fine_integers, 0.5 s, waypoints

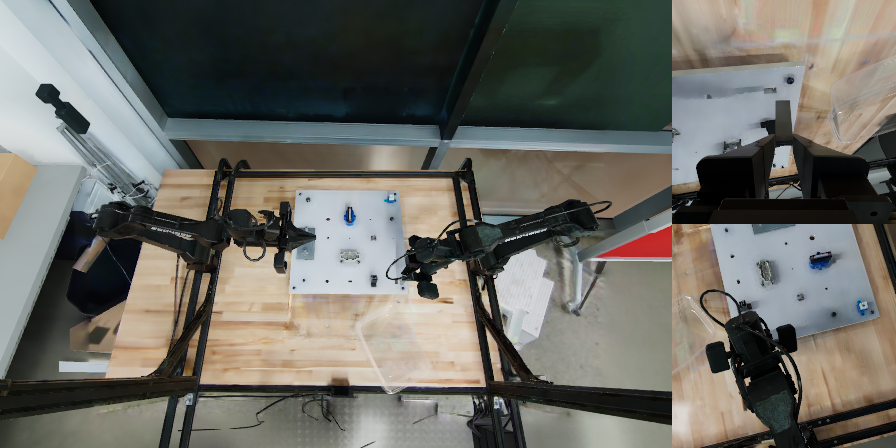R 271 60 110, 55 16 -82, -4 98 17, 16. Camera 470 319 1041, 1 -42 -91, -100 -2 -1
27056,6045,11008,73,25482,2326,1598

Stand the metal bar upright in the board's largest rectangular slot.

27296,5612,9598,170,25487,2295,0
